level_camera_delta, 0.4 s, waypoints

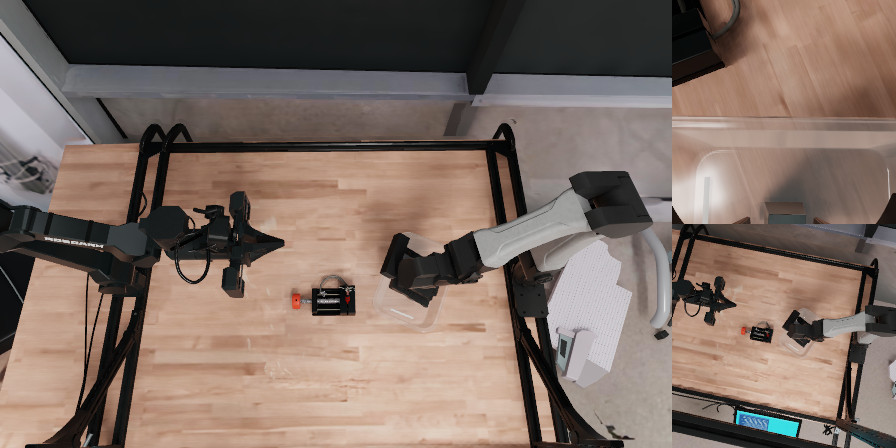R 189 1045 288, -40 90 16, 37 0 93, 48. Camera 1068, 0 92 40, 100 0 0

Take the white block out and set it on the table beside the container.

R501500500500499499499
